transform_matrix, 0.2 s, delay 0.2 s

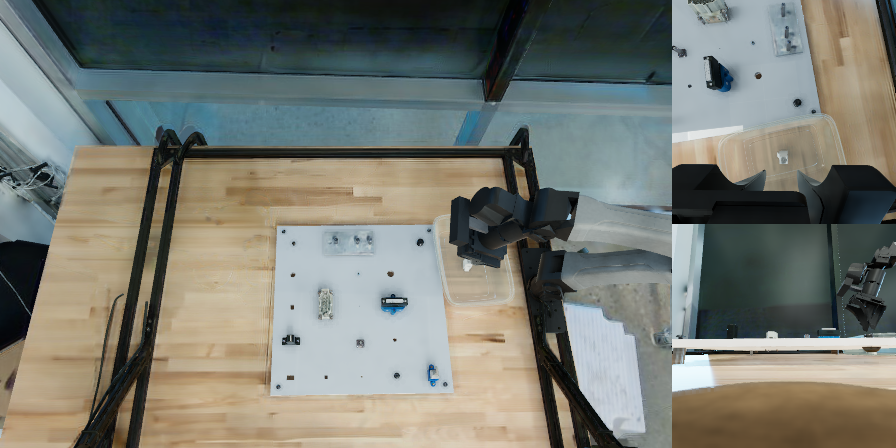R 167 -59 99, 38 -7 -92, -15 -99 2, 45. Camera 485 283 1040, -1 -40 -92, -100 0 1
matrix: 0.912 -0.148 0.382 0.167 -0.130 -0.989 -0.071 -0.059 0.388 0.015 -0.921 0.099; gripper: 0.045

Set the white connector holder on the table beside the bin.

matrix: 0.932 -0.120 0.341 0.159 -0.117 -0.993 -0.030 -0.059 0.342 -0.012 -0.940 0.083
